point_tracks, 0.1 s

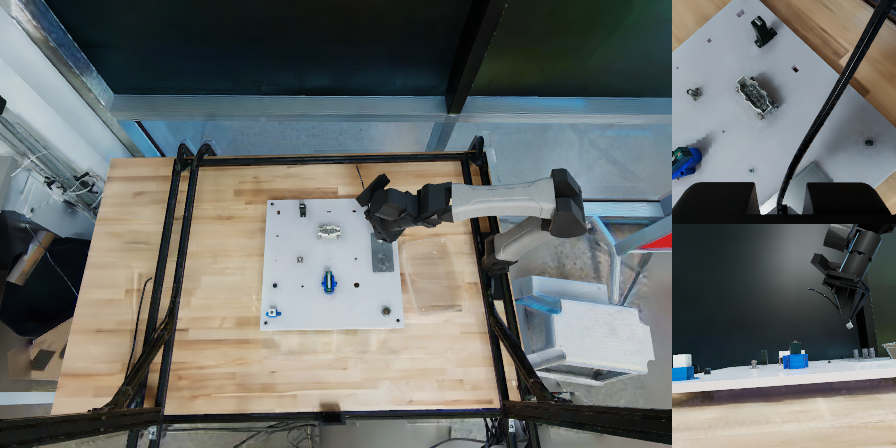R 114 33 1021, -47 12 87, 63 -65 43, 6. Camera 1078, -1 -39 -92
0: (408.5, 231.5, 0.916)
1: (376.6, 239.7, 1.015)
2: (382.3, 233.2, 1.026)

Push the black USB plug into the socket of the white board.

0: (398.2, 222.5, 0.924)
1: (364.6, 231.3, 1.017)
2: (368.2, 225.7, 1.027)
